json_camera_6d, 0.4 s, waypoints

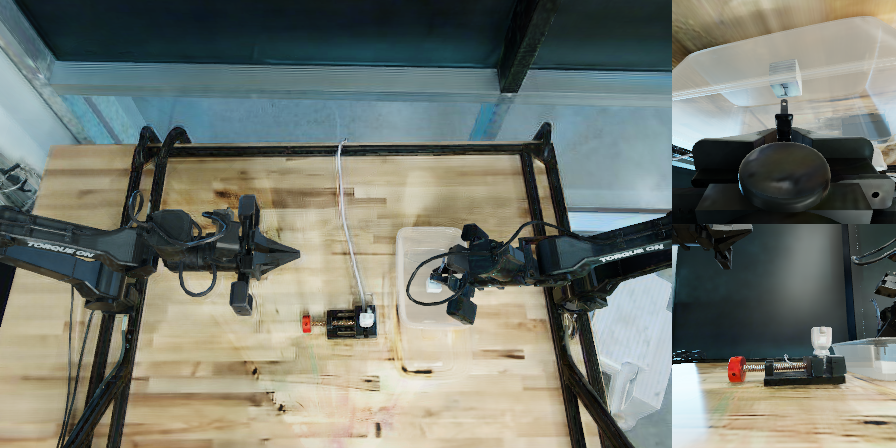R 204 103 1011, -67 12 73, -27 88 -40, 12. Camera 1031, -1 -42 -91
{"arm": {"position": [0.204, 0.103, 1.011], "rotation": [0.692, 0.467, 0.551, -0.275, 0.876, -0.397], "gripper": 0.012}}

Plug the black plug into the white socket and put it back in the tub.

{"arm": {"position": [0.204, 0.105, 1.017], "rotation": [0.692, 0.467, 0.551, -0.278, 0.876, -0.393], "gripper": 0.000}}
